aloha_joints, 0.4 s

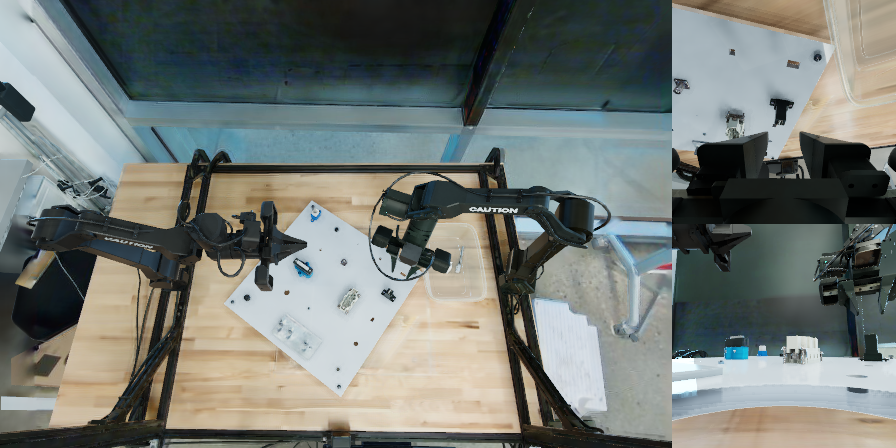R joints -17 92 66 -58 -34 -83, 312 2 120, 24 51 -82, -92 39 -3, 34. Camera 454 298 1027, 2 -42 -91, -100 -2 -2
[-0.303, 1.610, 1.145, -1.008, -0.595, -1.452, 0.43]

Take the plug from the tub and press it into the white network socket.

[-0.431, 1.509, 1.080, -1.195, -0.503, -1.737, 0.32]
